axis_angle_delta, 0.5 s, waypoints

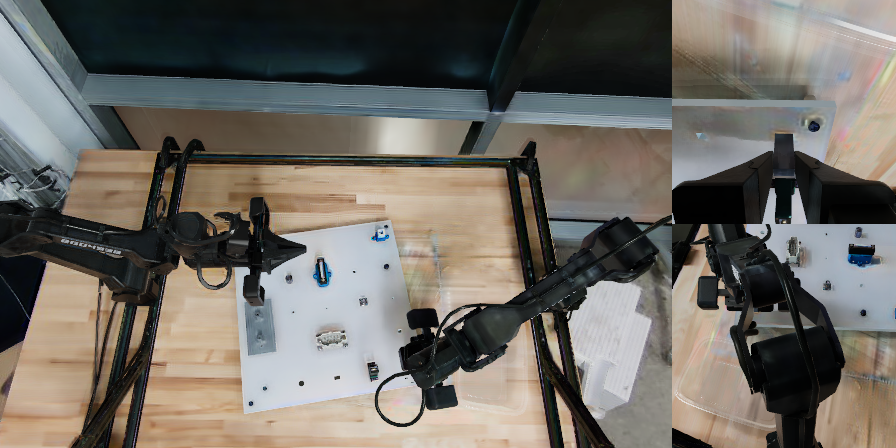R 320 155 62, 38 4 -93, -16 99 -2, 16. Camera 484 302 1043, 0 -42 -91, -100 -2 1

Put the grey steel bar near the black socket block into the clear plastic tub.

position: -0.6 0.0 5.3; rotation: 0.41 -0.86 -0.30 0.3; gripper: 0.0
